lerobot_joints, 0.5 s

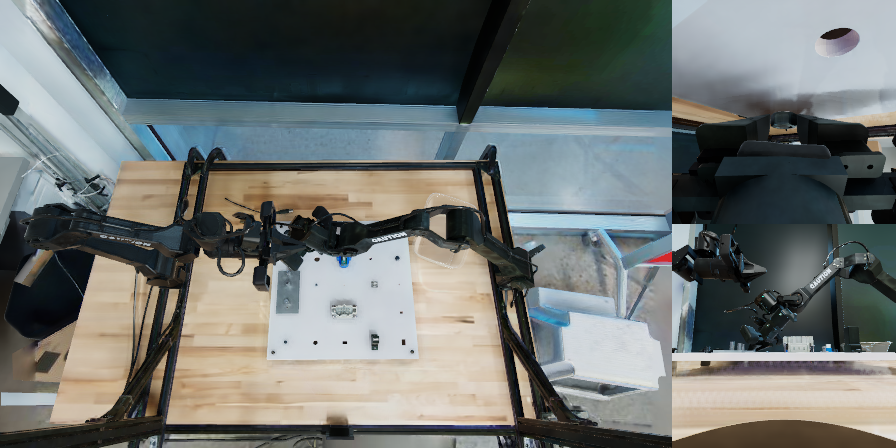R joints -7 135 94 0 21 17, 590 -135 38, 64 -43 -63, 56 83 0, 26. Camera 464 279 1022, 0 -41 -91, -100 1 -1
{"j1.pos": -7.1, "j2.pos": 135.3, "j3.pos": 94.1, "j4.pos": -0.1, "j5.pos": 20.9, "j6.pos": 17.3, "grip.pos": 33}

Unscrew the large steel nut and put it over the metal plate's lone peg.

{"j1.pos": -13.3, "j2.pos": 132.8, "j3.pos": 89.2, "j4.pos": 5.1, "j5.pos": -0.7, "j6.pos": -0.9, "grip.pos": 0}
